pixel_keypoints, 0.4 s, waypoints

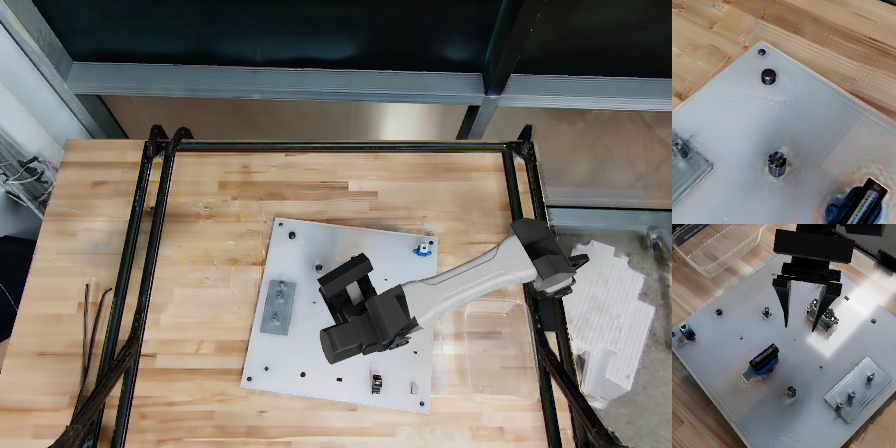R 16 144 948, -40 -38 83, 85 -49 18, 43. Camera 1040, 0 -41 -91

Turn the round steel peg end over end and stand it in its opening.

R508642525478598527503584523
